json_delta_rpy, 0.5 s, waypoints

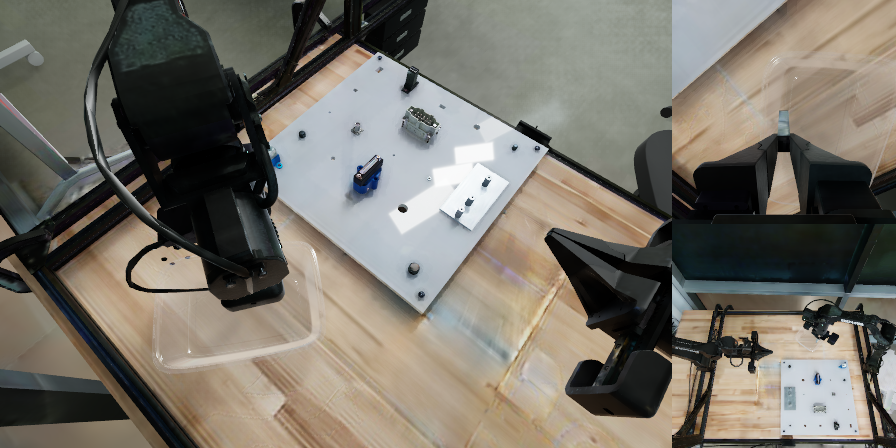R 294 -138 119, -2 2 -100, 82 -58 -3, 10. Camera 488 -208 536, -30 34 -89, 74 67 0

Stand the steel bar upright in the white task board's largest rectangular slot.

{"arm": {"position": {"x": -62.0, "y": 192.7, "z": 29.1}, "rotation": {"roll": 7.9, "pitch": 4.0, "yaw": 15.3}, "grip": 0.00}}
